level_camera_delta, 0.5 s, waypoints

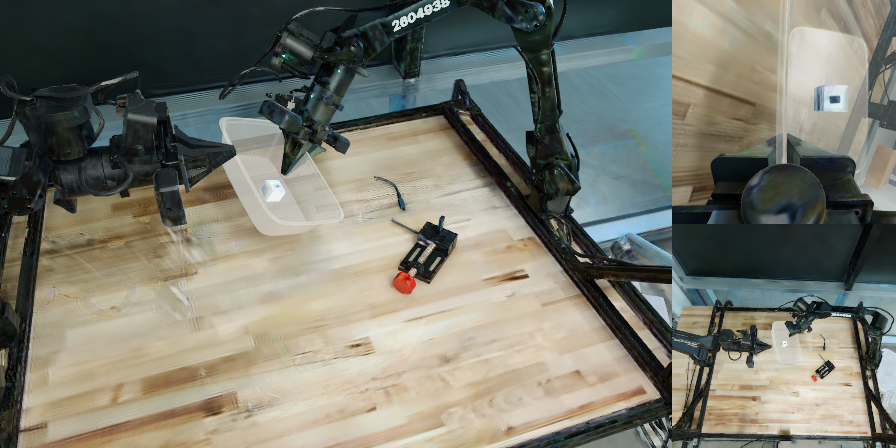R -84 578 717, -48 74 -48, -52 -67 -52, 1. Camera 700, 0 70 71, 100 1 0

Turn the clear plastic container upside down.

R484481509542478560499
